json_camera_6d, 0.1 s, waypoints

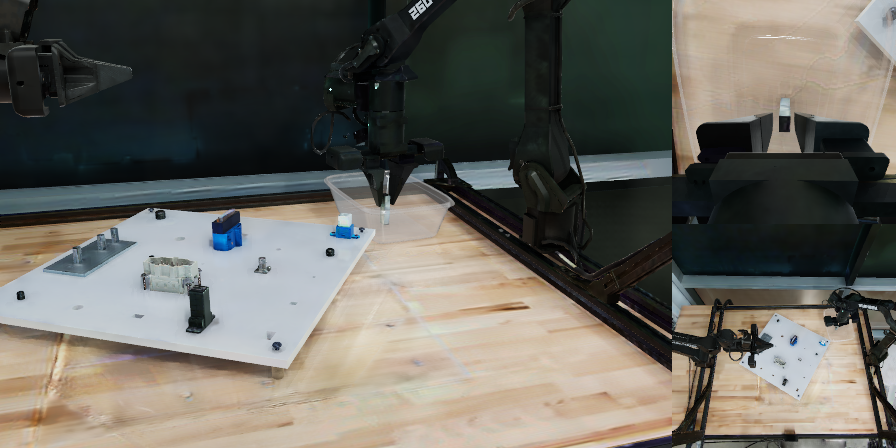R 81 -41 1027, 1 95 32, -92 14 -37, 20. Camera 348, 0 -94 -33
{"arm": {"position": [0.081, -0.041, 1.027], "rotation": [0.394, 0.291, -0.872, -0.919, 0.140, -0.368], "gripper": 0.020}}

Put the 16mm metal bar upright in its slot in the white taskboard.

{"arm": {"position": [0.080, -0.041, 1.026], "rotation": [0.395, 0.298, -0.869, -0.919, 0.136, -0.371], "gripper": 0.000}}
